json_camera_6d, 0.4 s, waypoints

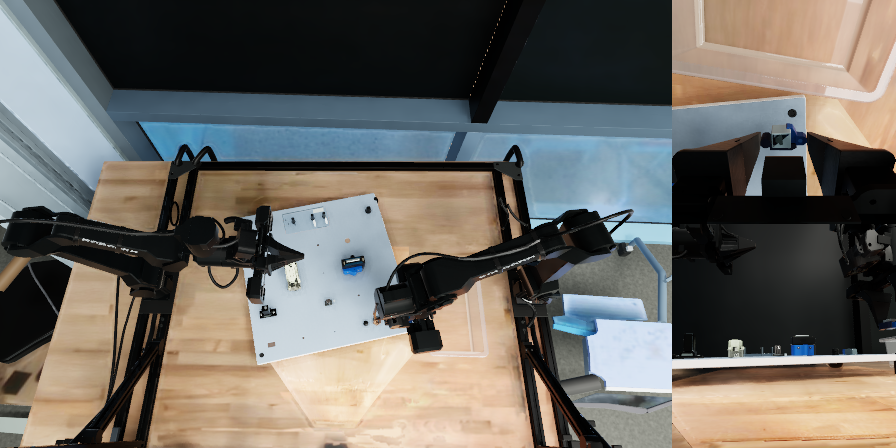R 169 204 970, -6 44 90, 14 89 -43, 42. Camera 1053, -1 -43 -90
{"arm": {"position": [0.169, 0.204, 0.970], "rotation": [0.988, -0.096, 0.117, 0.137, 0.894, -0.427], "gripper": 0.042}}

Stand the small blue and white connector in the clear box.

{"arm": {"position": [0.257, 0.214, 0.958], "rotation": [0.999, 0.033, 0.042, -0.011, 0.900, -0.436], "gripper": 0.000}}
